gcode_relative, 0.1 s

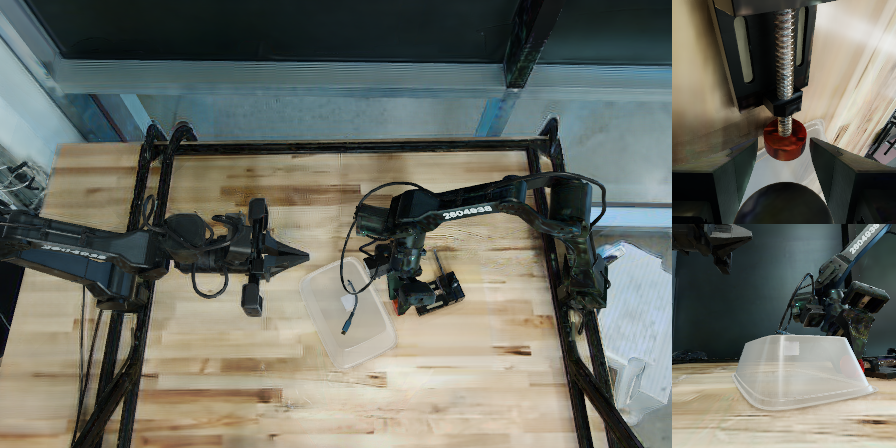R 364 15 29, 12 61 -78, -26 78 57, 44. Camera 473 292 1043, 2 -41 -91, -100 0 -2

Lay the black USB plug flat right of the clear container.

G91 G1 X0.0 Y0.0 Z0.0 A0.0 B0.0 C0.0 S49.2
